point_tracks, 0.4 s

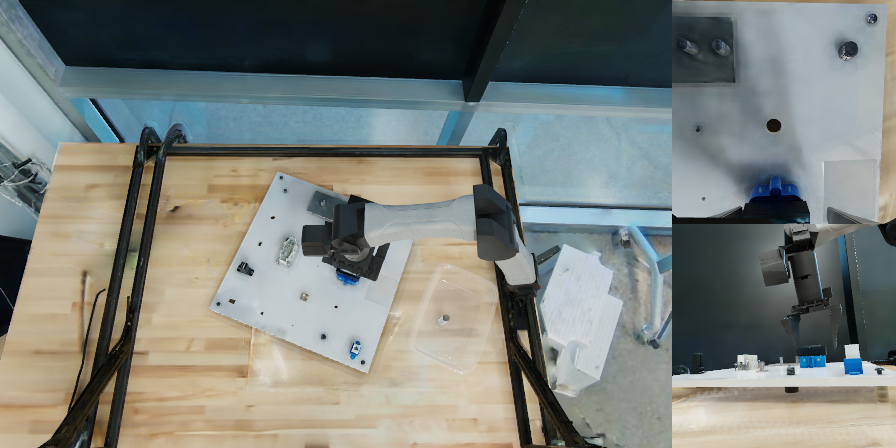R 36 107 1037, 12 19 97, 93 33 -18, 74. Camera 1067, 2 -40 -92
0: (346.8, 266.2, 0.920)
1: (332.9, 264.1, 1.046)
2: (371.8, 278.8, 1.029)

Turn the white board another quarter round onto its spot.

0: (344.2, 268.5, 0.935)
1: (328.5, 266.1, 1.059)
2: (367.0, 280.6, 1.045)
